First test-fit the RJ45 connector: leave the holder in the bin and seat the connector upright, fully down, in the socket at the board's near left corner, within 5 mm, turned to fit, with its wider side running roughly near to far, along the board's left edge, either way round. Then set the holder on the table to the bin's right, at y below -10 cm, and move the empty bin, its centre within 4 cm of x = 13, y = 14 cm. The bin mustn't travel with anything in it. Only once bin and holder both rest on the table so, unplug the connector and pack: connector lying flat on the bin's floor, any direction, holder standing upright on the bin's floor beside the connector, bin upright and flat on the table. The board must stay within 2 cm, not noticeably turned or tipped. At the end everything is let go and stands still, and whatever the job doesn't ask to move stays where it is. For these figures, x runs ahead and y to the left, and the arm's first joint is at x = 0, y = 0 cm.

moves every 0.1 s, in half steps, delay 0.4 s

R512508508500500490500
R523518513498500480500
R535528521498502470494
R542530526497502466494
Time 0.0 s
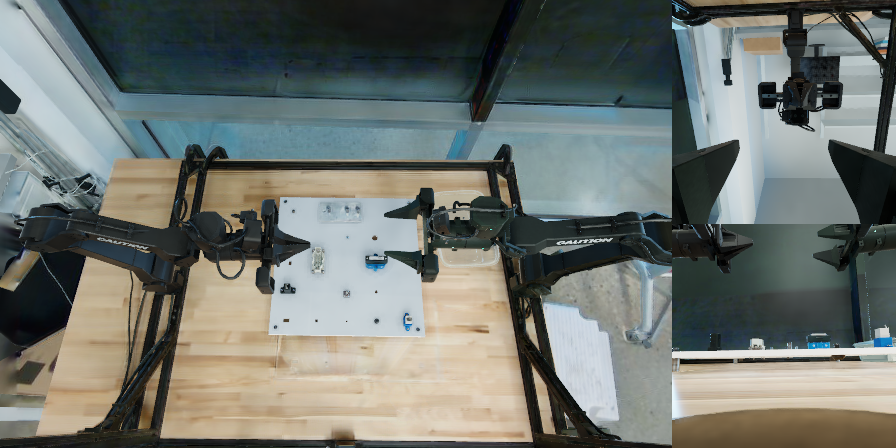C564 R519687341400508505495497400080

R547532527498502462493
R547532527498502462500
R546532525498500464494
R544532525496500464495
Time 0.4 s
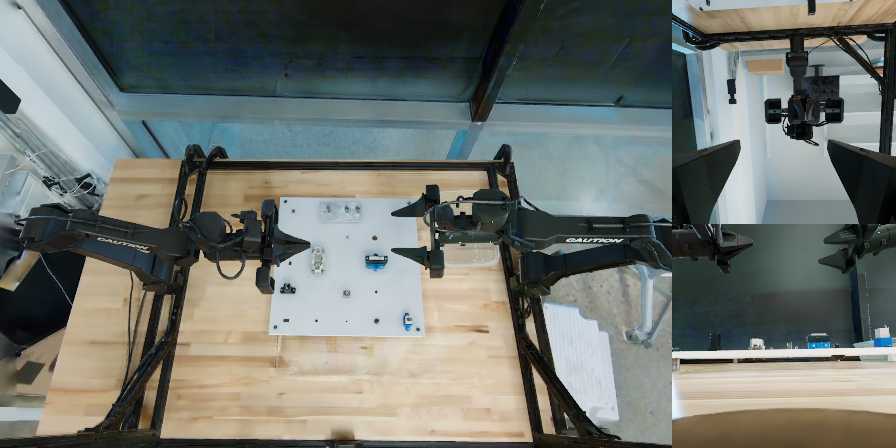C564 R524691343403523505494496400077

R546532525496502462493
R547532527498502462495
R547532527498502464494
R547532527498502464500
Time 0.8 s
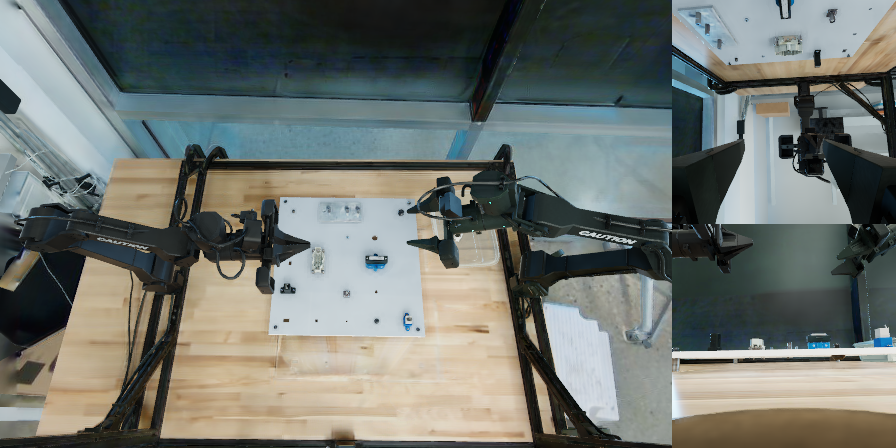C564 R534697349412547506492496400070

R547532527498502462494
R546532525498500462495
R547532527498502462494
R547530527496502464500
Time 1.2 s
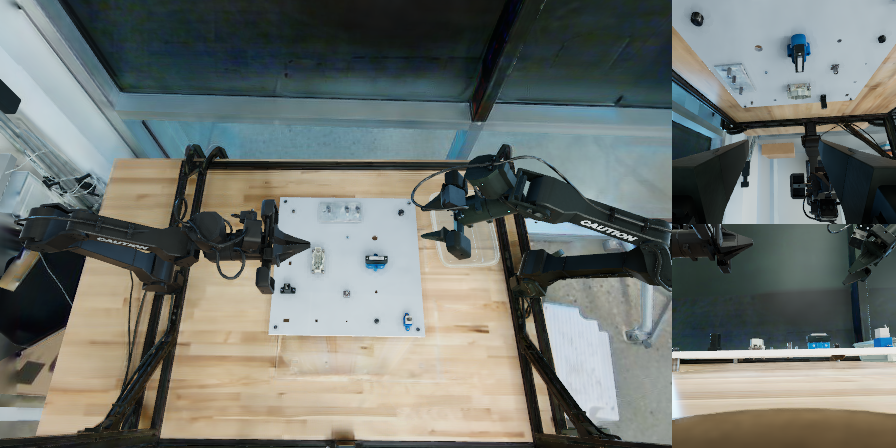C564 R543704354427569505489496401062

R547530527496502464494
R547530527498502462495
R547530527498500462493
R549530526498502462500
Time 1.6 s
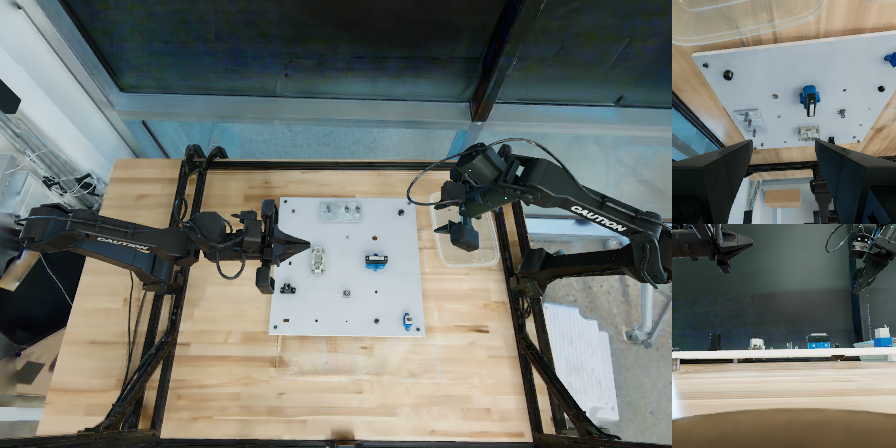C564 R553710359448585504488497401055

R549532526496502464494
R549534526498502464500
R532522518499500478500
R526520509499500486500
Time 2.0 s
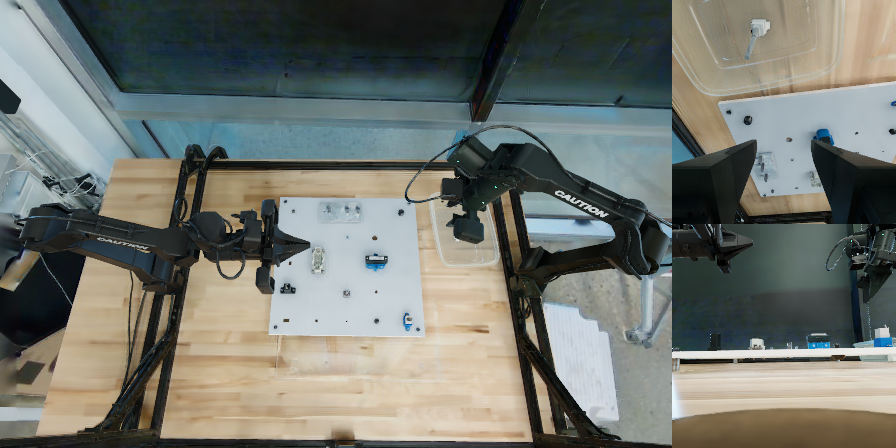C564 R562716364472596502486498401048

R526522507498500490500
R530524506499500488500
R524520505500500490500
R519516504501500494500
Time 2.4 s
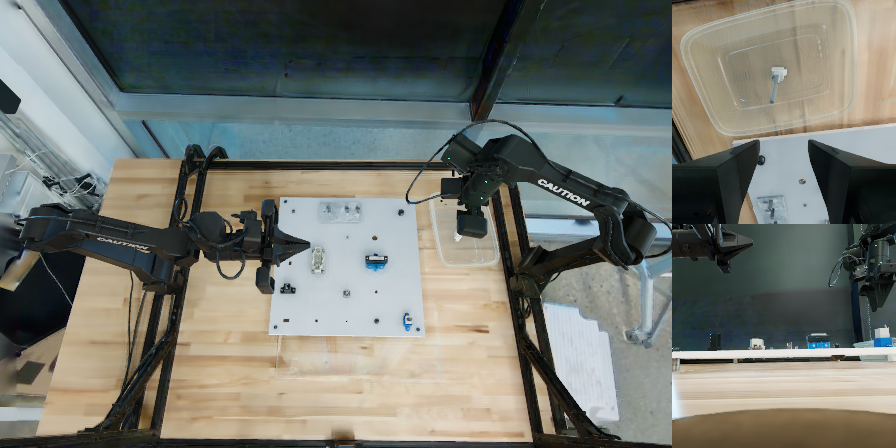C564 R570721368491600501485500401043

R513512503
R511508502
R509508502
R511510502500500498500
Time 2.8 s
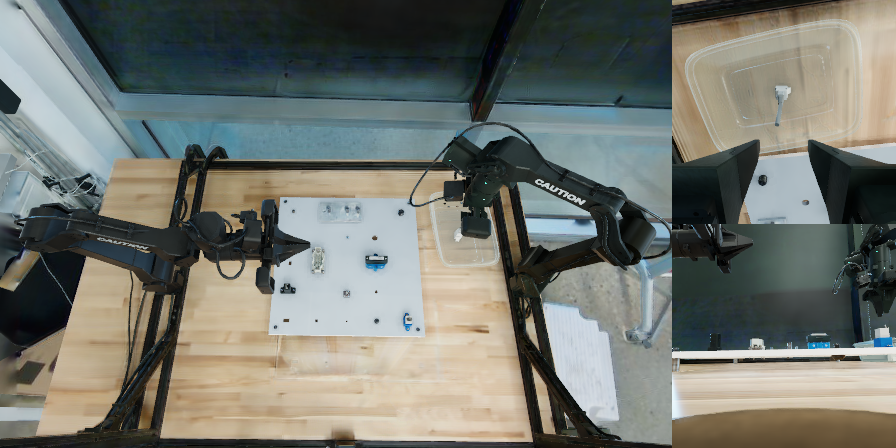C564 R575725369498600500485500401043

R508508500
R510510500
R508508500
R504504501
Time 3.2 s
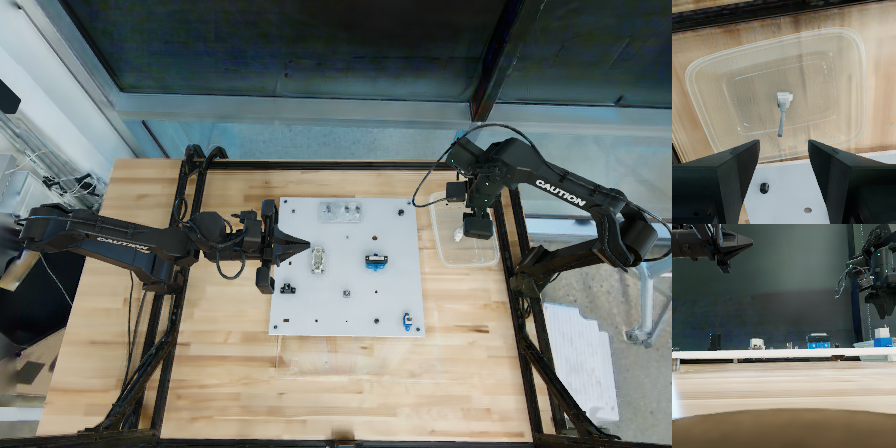C564 R577727369498600500485500401043

hold
hold
hold
R500514502500500498494
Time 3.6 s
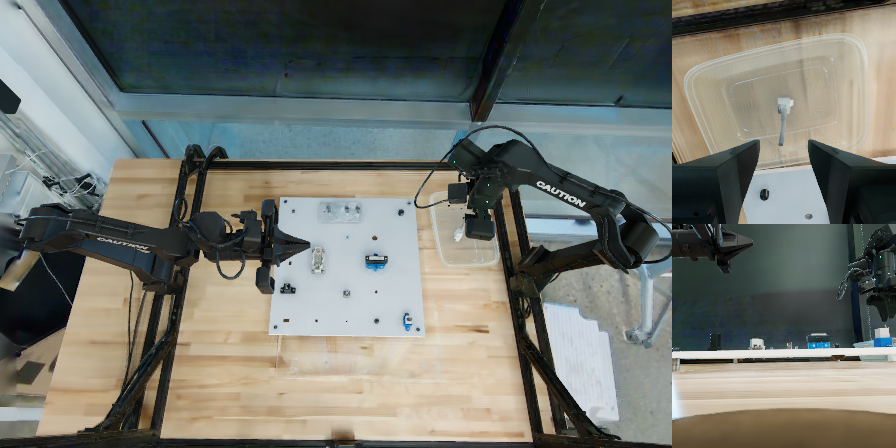C564 R578728369499600500485500401043

R500530500500500498494
R500548500500500498489
R500554500500500500492
R500548502500500500495
R500540500500500500493
R500532500500500500494
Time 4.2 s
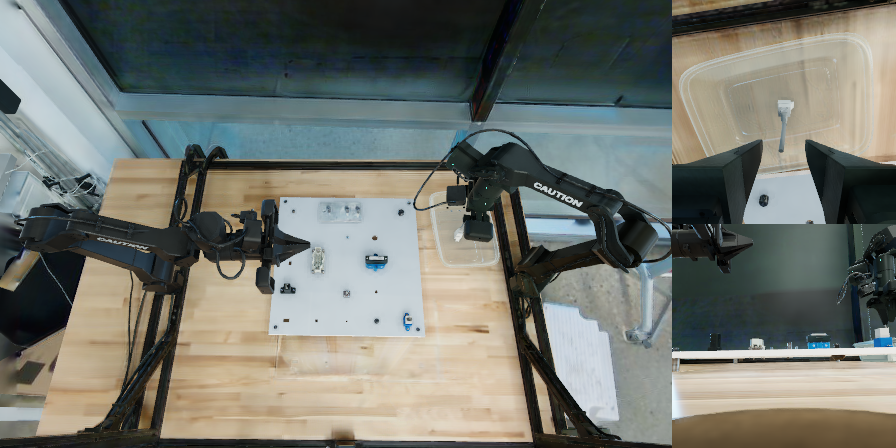C564 R578732370499600500486500401037

R500526500
R500520500
R500518500
R500510500
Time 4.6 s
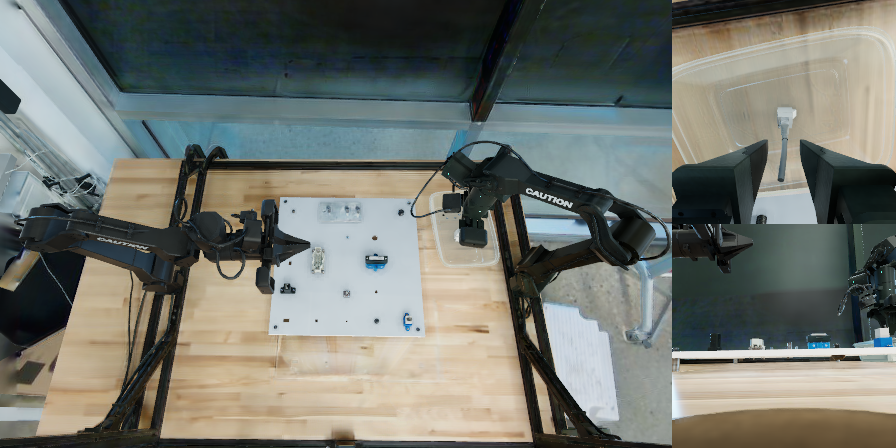C564 R578741370499600500486500401027

R500510500
R500510500
R502514500
R502514500
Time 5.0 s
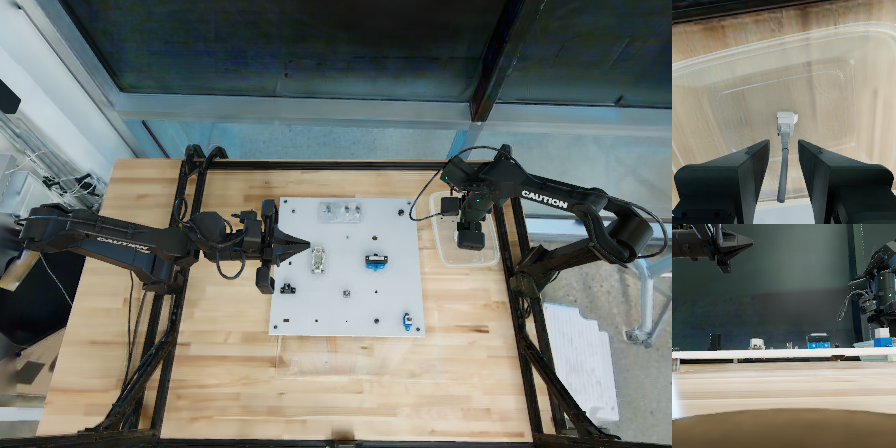C564 R578745370499600500486500401025

R502510500
R500504500500500498475
R500502498500500498475
R500500500500500500487
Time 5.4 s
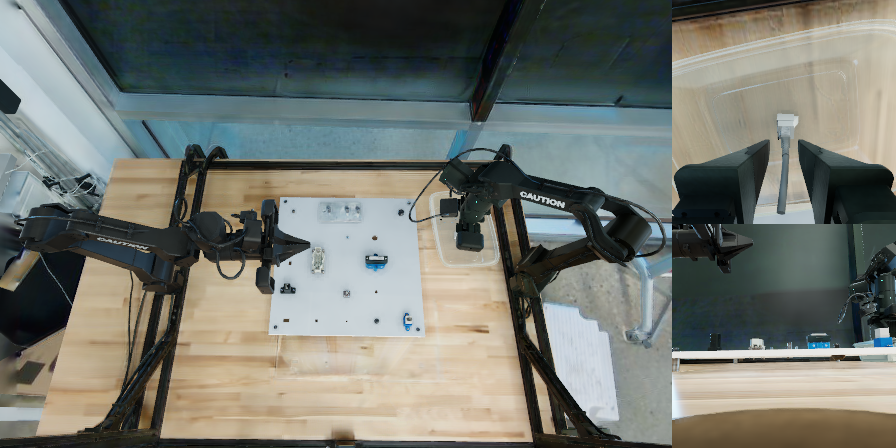C564 R578747370499600500486500401025

R500500500500500500493
R500502500500500500493
R500500500500500500493
hold
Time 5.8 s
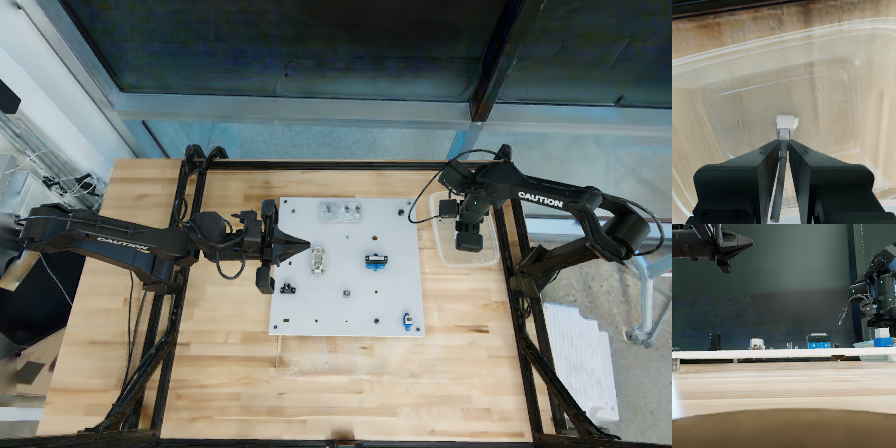C564 R578748370500600500486500401008

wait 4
R500494500
R500486500
R498470500
R498462500
R491446486
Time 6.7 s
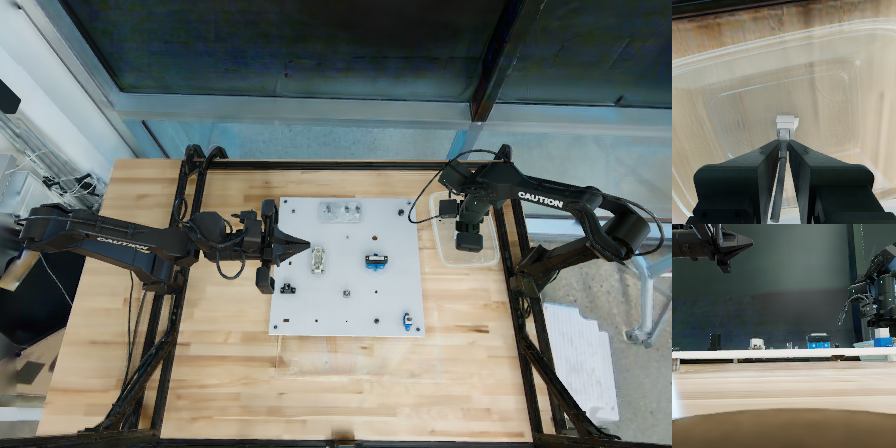C564 R578748370500600500486500401008

R482438471502498500493
R470458455504498499493
R464482444503496497493
R458494439503496497493
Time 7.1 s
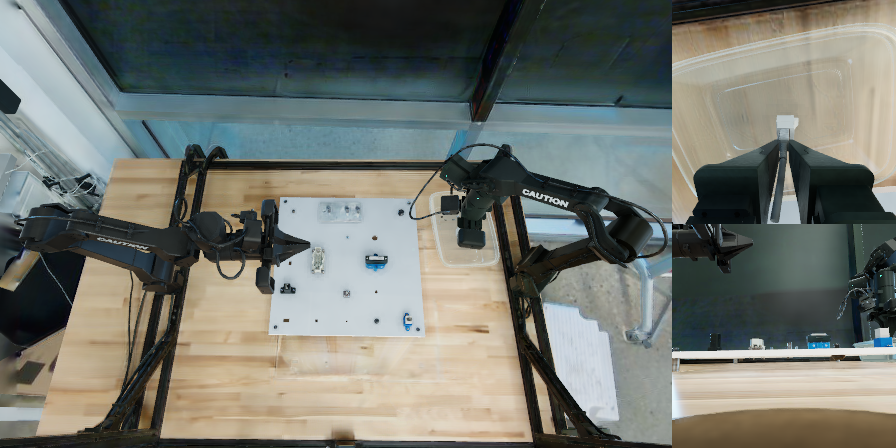C564 R577742370500600500486500401008

R475496460
R476496462502498500493
R467496452504498499493
R458494437503496497493
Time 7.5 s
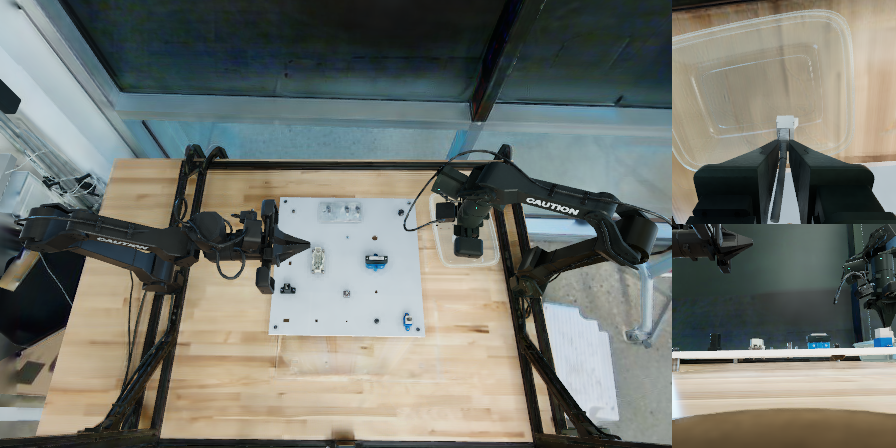C564 R571735360501600502489502401008

R474496463
R474498463502498498493
R467500450503496497493
R460498437
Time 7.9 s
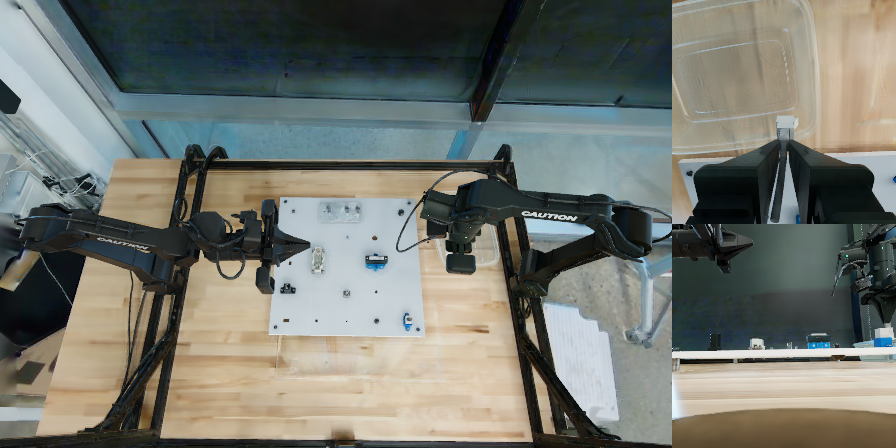C564 R565734351502600504491504401008

R474498463
R476500462502498498493
R467502450503496497493
R458502437503496497493
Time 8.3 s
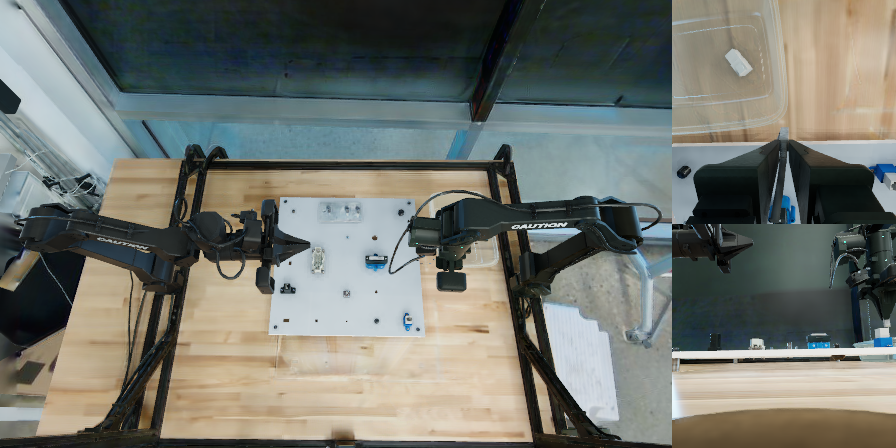C564 R559733341504600506493506400008

R473500461
R473500461502498498493
R467502450
R460502439504496499493
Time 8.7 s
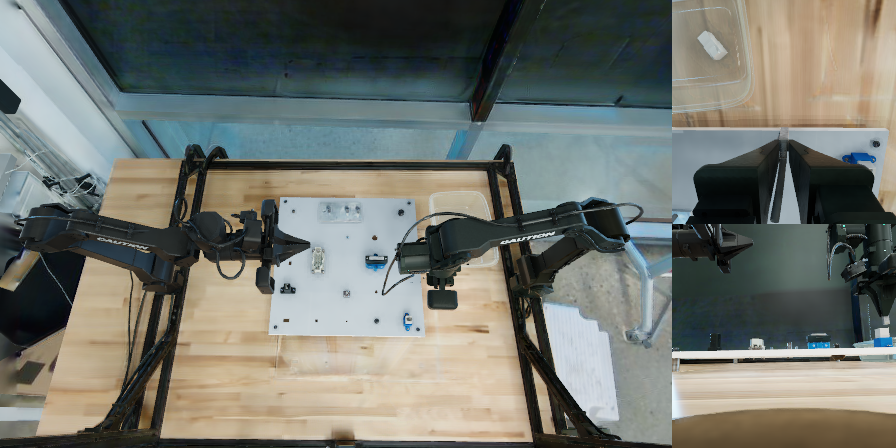C564 R553734332506600508495508400008

R473500461
R479502468
R479506470502500498493
R478506466
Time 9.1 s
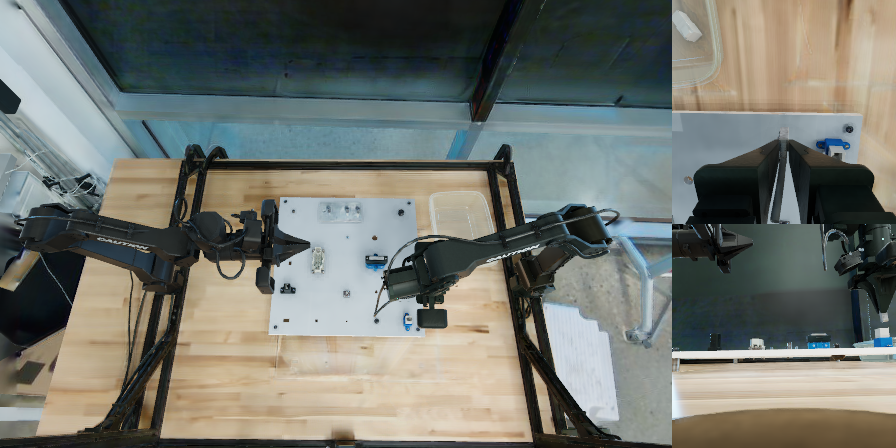C564 R546734322507599510497510401008

R482504473
R485502479500498500493
R491502486
R494506489
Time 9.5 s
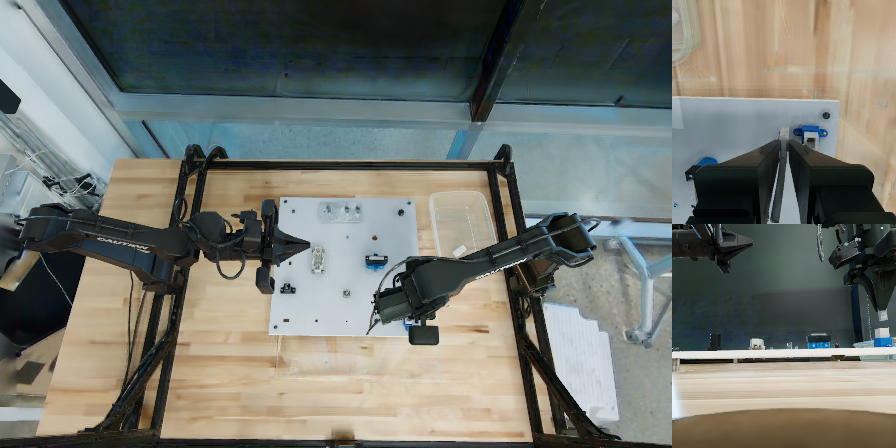C564 R542735315508599512498512401008

R494508491
R494508491
R494508493
R494508493
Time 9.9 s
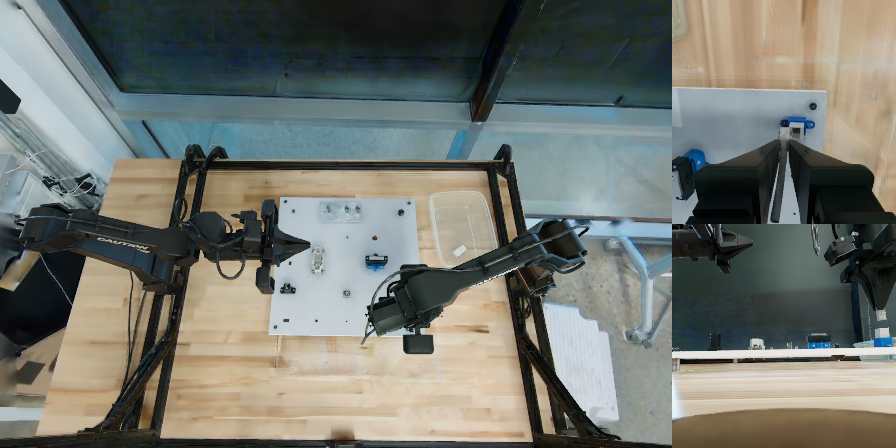C564 R539736312508599512499512401008

R494508491
R495504495
hold
hold
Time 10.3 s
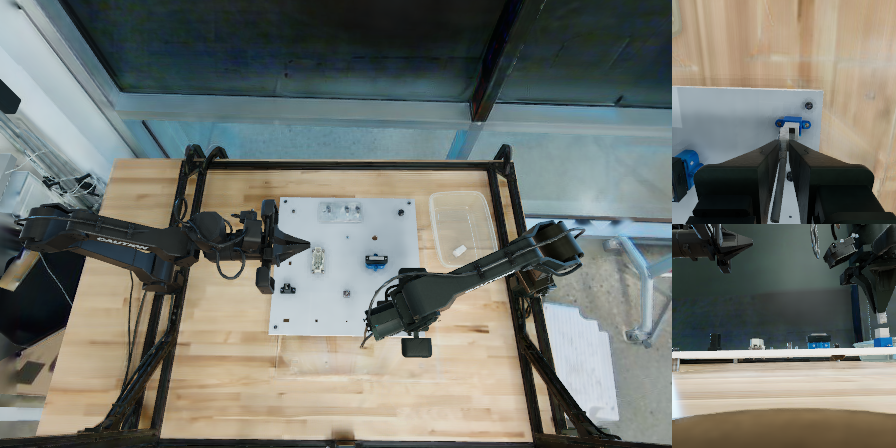C564 R538737310508599512499512401008

hold
hold
R500502500
R500506500
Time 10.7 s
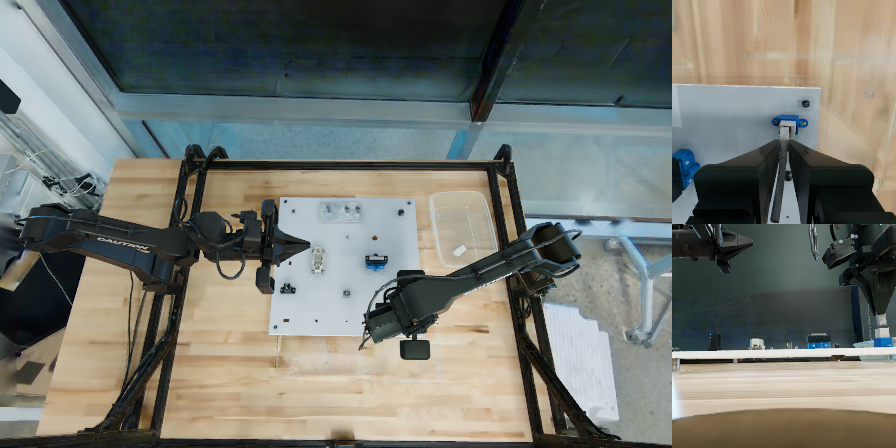C564 R538738309508599512499512401008

R500510502
R500512502
R500510498
R499510496
R502508498
R499506496
R499504494
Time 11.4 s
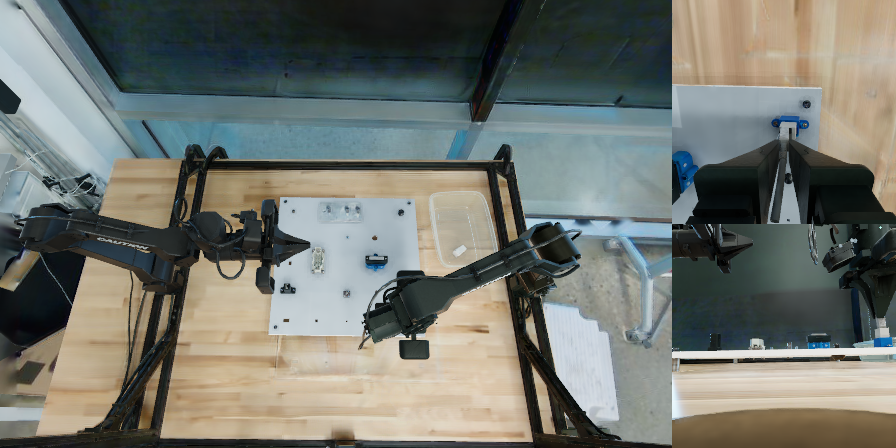C564 R537739310508599512499512401008

R499502494
R497504495
R497504495
R500508498496498501493
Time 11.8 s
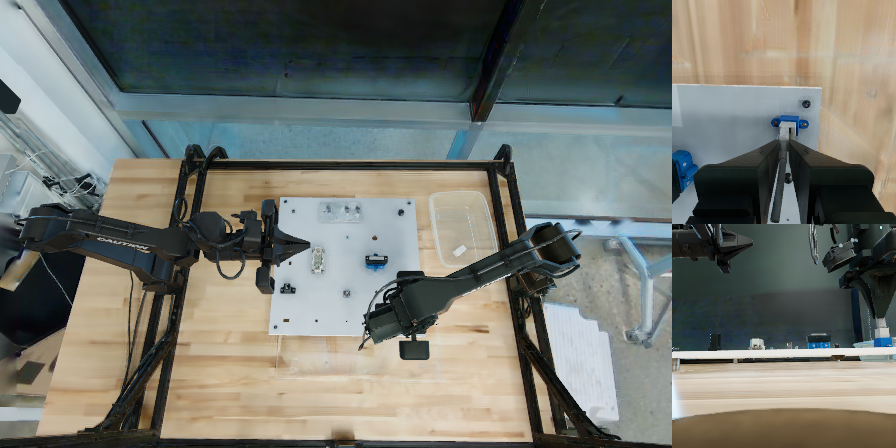C564 R537740309508599513499513401008

R500508500491498504493
R502504500485500507493
R502502502484500510493
R503504505486500509493
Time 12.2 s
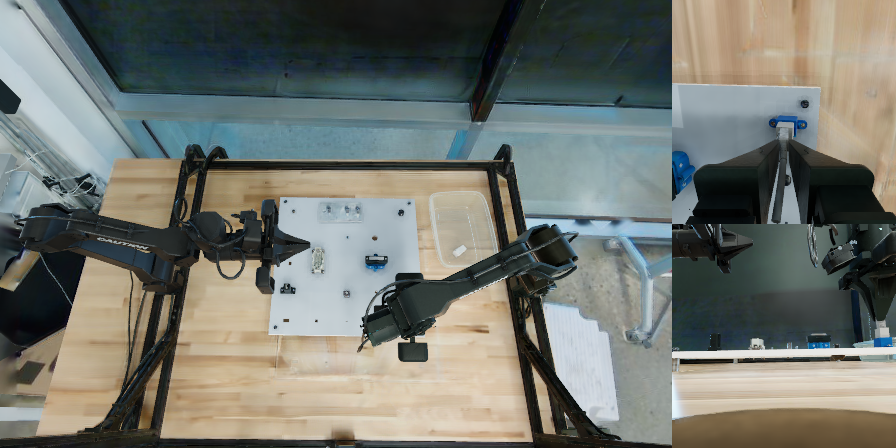C564 R537741309508599513499513401008

R503504505485498507493
R503504505489500506493
R503506503495500503493
R502508502
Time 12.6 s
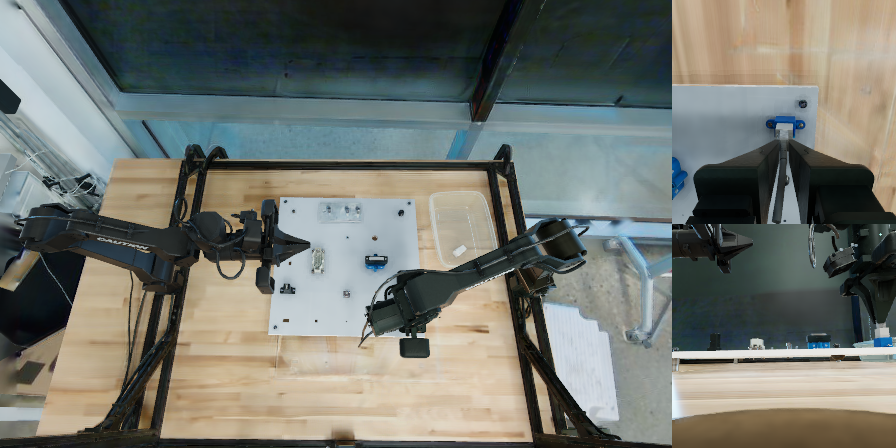C564 R537742309503600503498504400008

R500506500
R502504502
hold
R502504502
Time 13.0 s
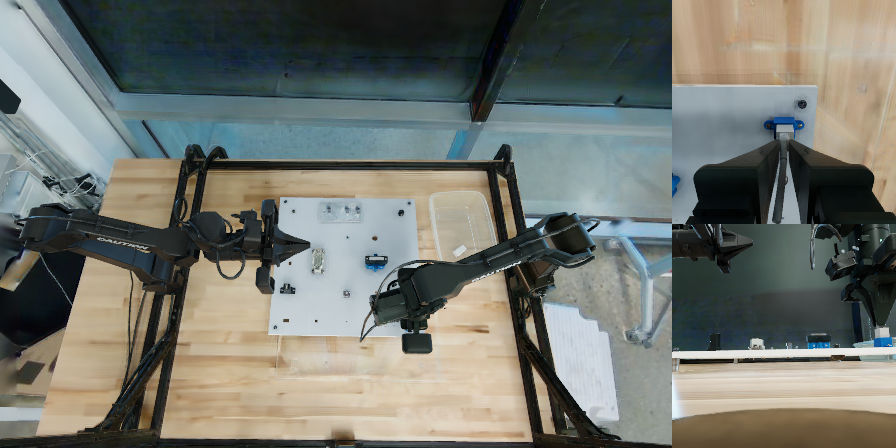C564 R537743309499600497499497400008

R502506502
R500500500
R500500500
hold
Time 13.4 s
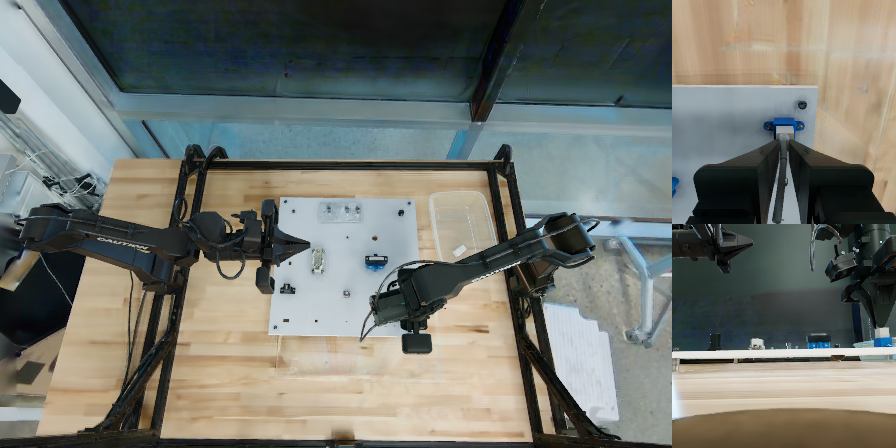C564 R537743309499600496499496400008

hold
hold
hold
hold
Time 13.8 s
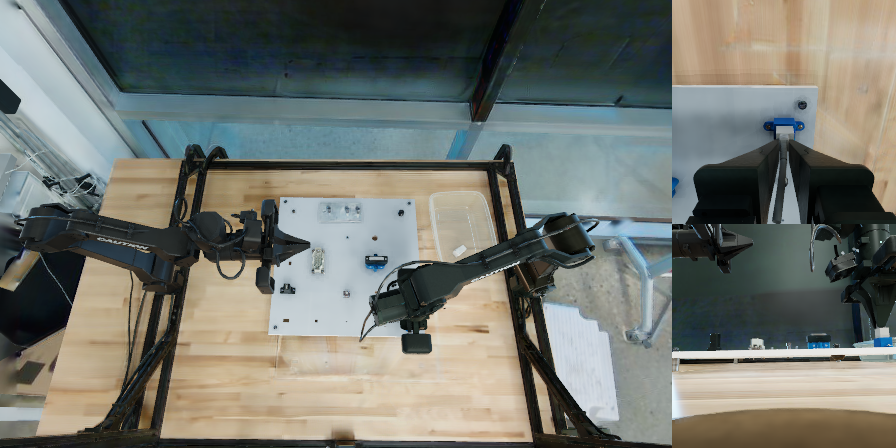C564 R537743309499600496499496400008

hold
R500500502500500500527
R500500500500500500527
R510490500500500500521
R518478500
R544474503500500502505
R562476505
R550484506
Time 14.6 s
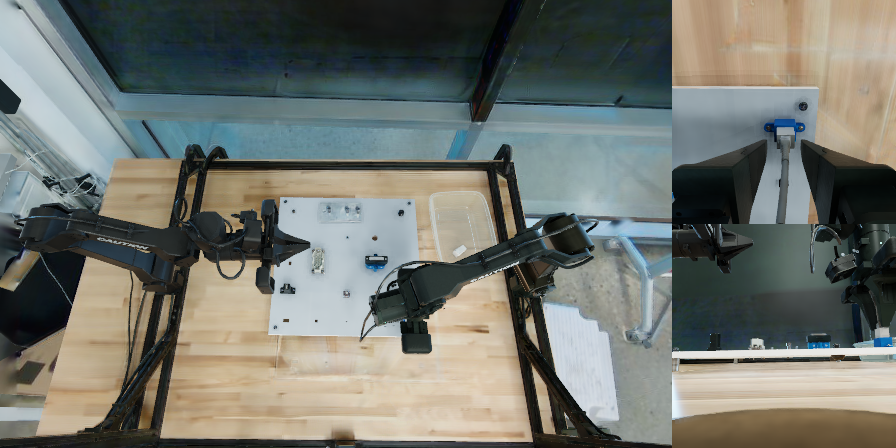C564 R538743310500600497499497400032

R542490524
R546492543500502500500
R550494553502504500500
R541496557
